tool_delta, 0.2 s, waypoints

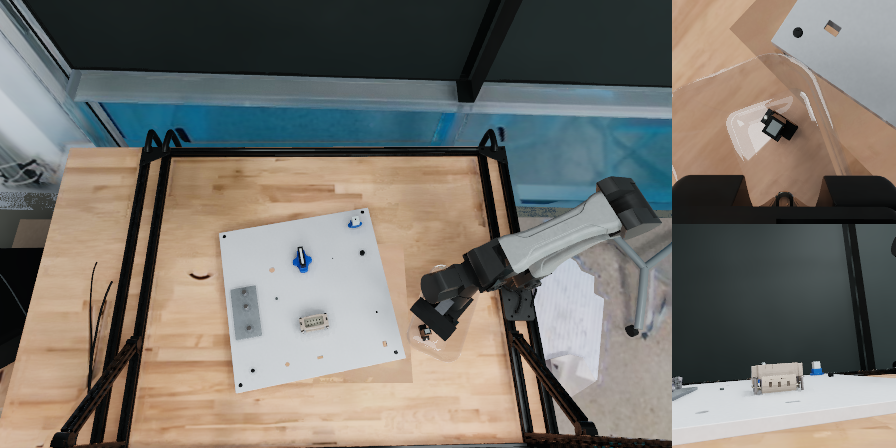R 276 1022 243, -20 95 -25, -72 3 70, 13. Camera 1072, 2 92 40, 100 -2 0

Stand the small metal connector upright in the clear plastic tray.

R494505524496502502487
